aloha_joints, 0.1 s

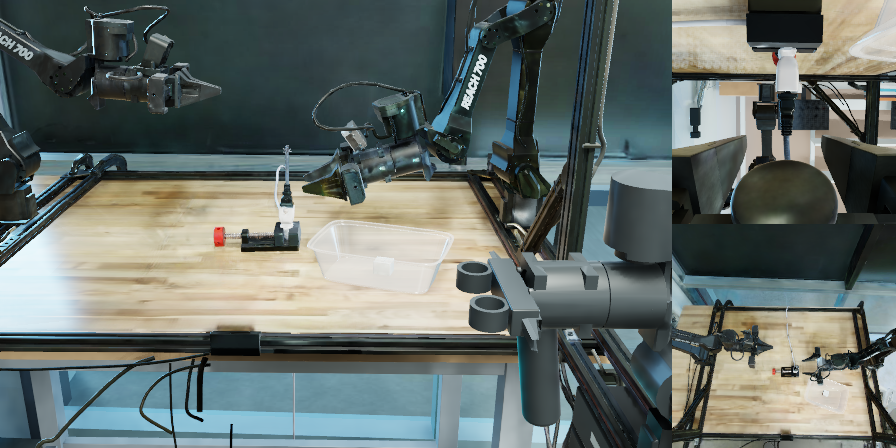R joints 13 90 17 56 11 2, 376 51 116, 96 2 -27, -3 100 -1, 58. Camera 309 1209 463, 2 -94 -34, -100 -2 0
[0.222, 1.567, 0.305, 0.984, 0.193, 0.041, 0.73]

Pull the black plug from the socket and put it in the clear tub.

[0.229, 1.606, 0.298, 1.029, 0.197, 0.043, 0.73]
